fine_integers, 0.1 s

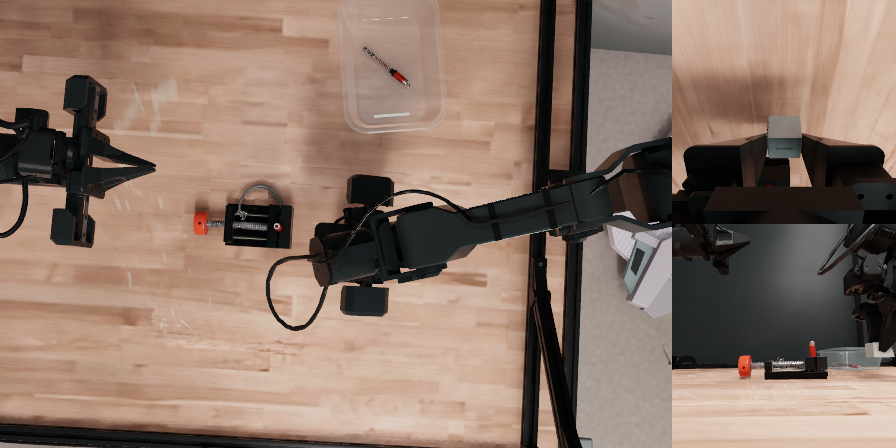R 307 74 51, 34 0 -94, -1 100 -1, 29. Camera 321 118 1054, 1 -7 -100, -100 -7 0
30710,7384,5140,-121,27908,-71,2857

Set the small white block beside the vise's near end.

31466,6178,4496,-69,27939,34,0
